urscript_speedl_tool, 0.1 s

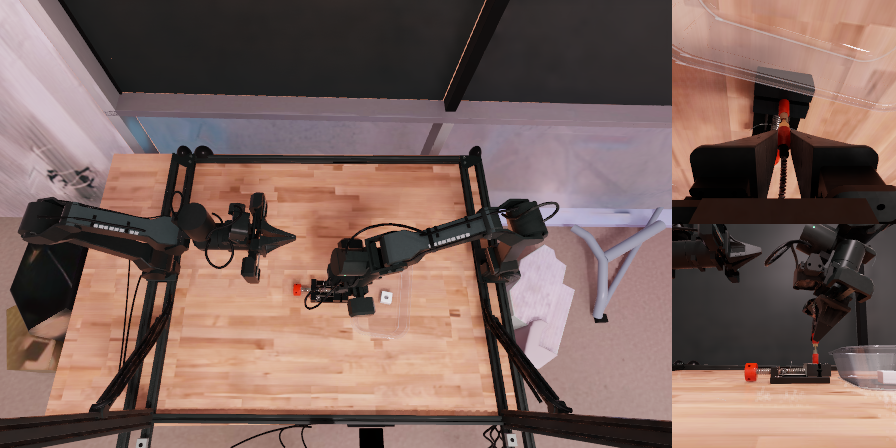R 61 959 257, -39 92 -5, 15 1 -99, 10. Camera 1043, 4 91 40, 100 -4 0

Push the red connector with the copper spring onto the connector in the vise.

speedl(in_tool([0.008, 0.005, 0.024, 0.00, 0.00, 0.00]), a=5)
rq_move(255)
